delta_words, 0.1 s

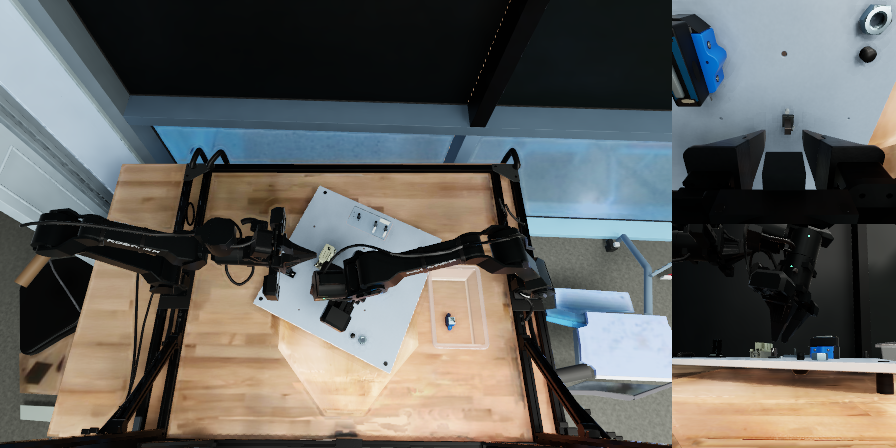R 9 983 264, -24 96 12, -46 0 -89, 35. Camera 1056, -1 91 42, 100 1 0

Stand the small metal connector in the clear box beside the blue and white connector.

R left 7 down 14 cw 1 close 1
